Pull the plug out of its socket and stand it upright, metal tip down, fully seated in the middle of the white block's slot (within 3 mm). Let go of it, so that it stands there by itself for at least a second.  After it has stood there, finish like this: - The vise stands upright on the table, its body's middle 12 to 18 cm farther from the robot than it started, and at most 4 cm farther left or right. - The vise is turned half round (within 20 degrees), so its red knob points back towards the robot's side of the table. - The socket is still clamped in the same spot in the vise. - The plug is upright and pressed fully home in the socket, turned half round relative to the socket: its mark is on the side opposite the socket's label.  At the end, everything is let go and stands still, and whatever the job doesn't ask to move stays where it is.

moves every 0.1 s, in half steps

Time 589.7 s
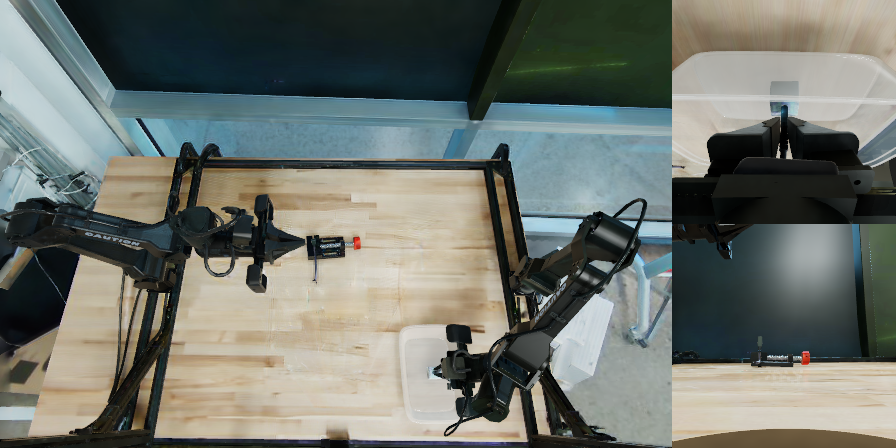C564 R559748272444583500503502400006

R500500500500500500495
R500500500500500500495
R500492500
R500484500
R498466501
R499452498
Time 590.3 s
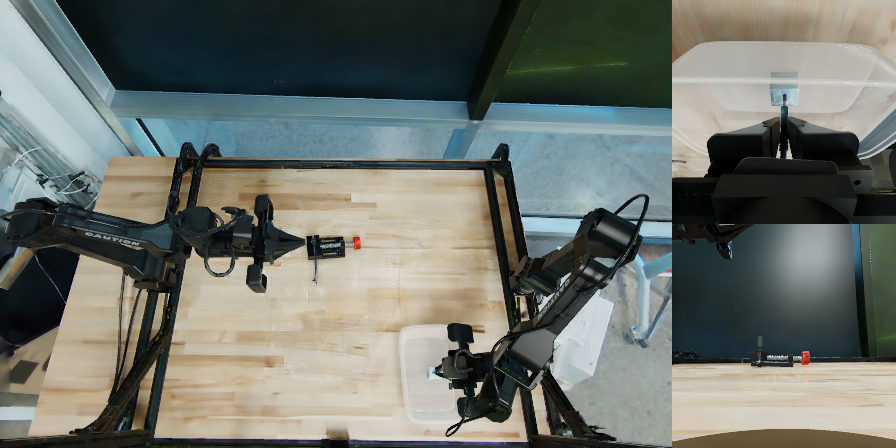C564 R559744272444583501503502400006

R499466498
R500488500
hold
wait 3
R484462517
R470422532
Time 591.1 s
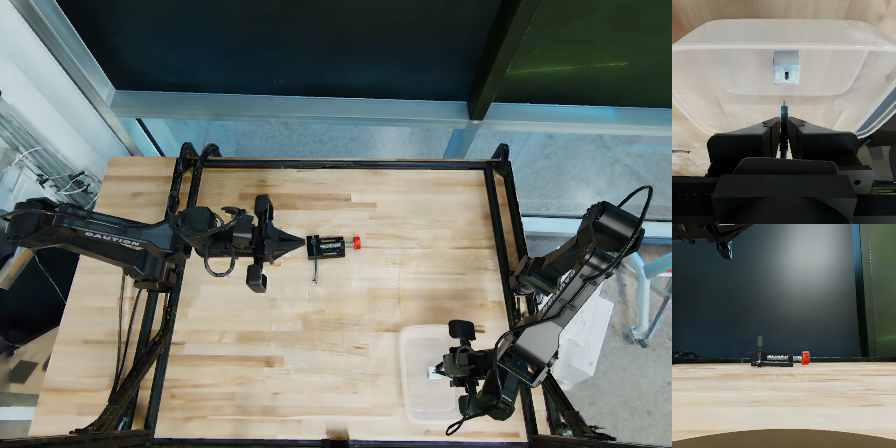C564 R557736274445583500502502400006

R458436548
R456472553500496500495
R455492558
R454492556
R452494556501498502495
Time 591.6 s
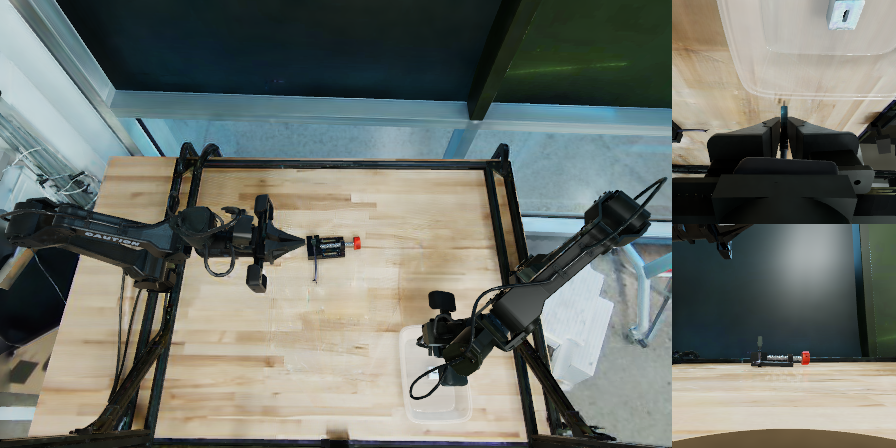C564 R546730287445583499504501400006

R452496556501496502495
R473498535
R475498535
R463498545500496500495
R451496559
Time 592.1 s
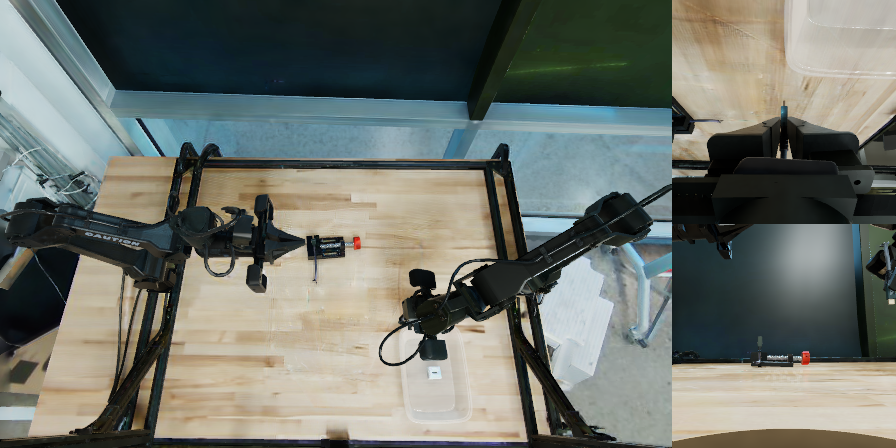C564 R536729299444583497506501400006

R470498532
R472498532
R463498545500498500496
R453496558
R471498534
